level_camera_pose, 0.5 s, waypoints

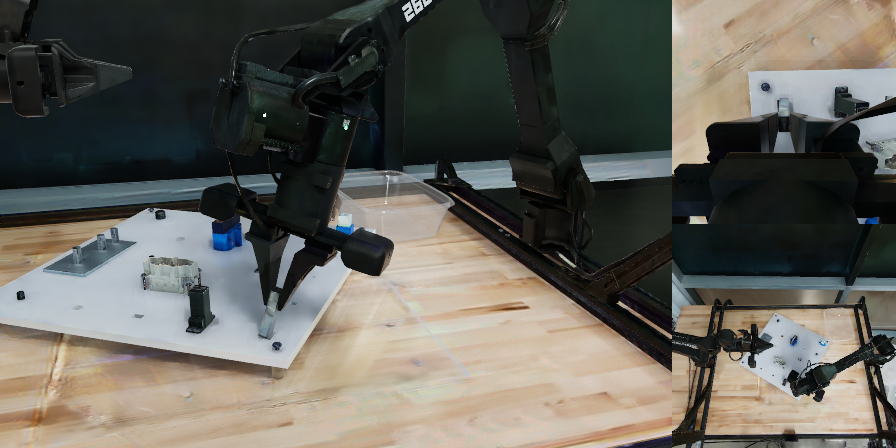R -59 276 565, -28 95 -10, -93 -24 29, 10. Camera 348, 0 33 94, 100 0 0
R485569391472595490407476529010

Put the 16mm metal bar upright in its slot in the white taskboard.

R486569392472596490407476529000
